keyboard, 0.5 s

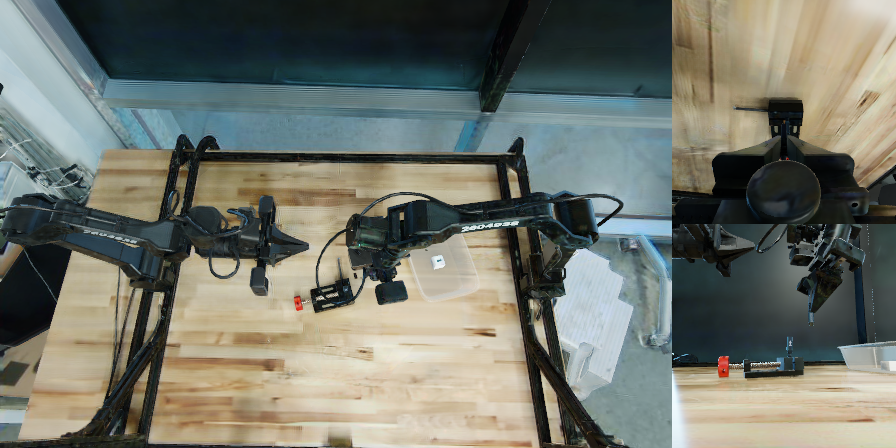R 63 896 293, -32 94 -7, 23 0 -97, 7. Camera 1029, -1 91 42, 100 1 0

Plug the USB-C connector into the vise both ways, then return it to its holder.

> a28 f5 s10 e1 x7
